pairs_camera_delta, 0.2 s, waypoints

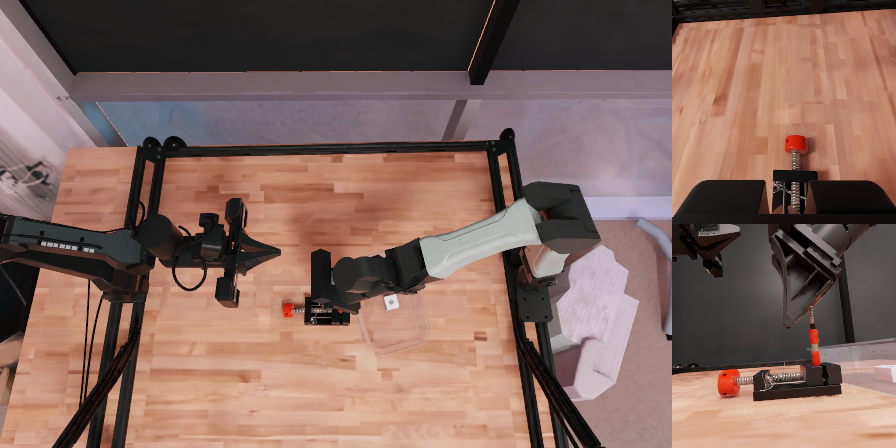R -19 168 998, -74 33 59, -3 -89 46, 3. Camera 1081, 1 -38 -92

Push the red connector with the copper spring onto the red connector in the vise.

position x=+9 y=-3 z=+5 rotation rx=-0.5 ry=+0.9 rz=-0.5 grip=-3
